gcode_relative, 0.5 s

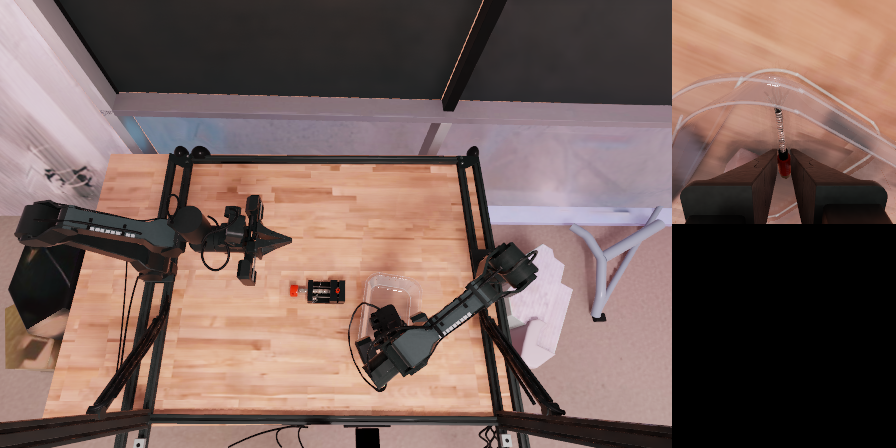R 293 161 15, 8 -31 -95, 92 39 -5, 10. Camera 473 301 1055, -4 -40 -92, -100 1 4

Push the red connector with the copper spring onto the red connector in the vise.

G91 G1 X2.4 Y-0.6 Z32.8 A2.2 B-0.2 C-2.2 S0.0
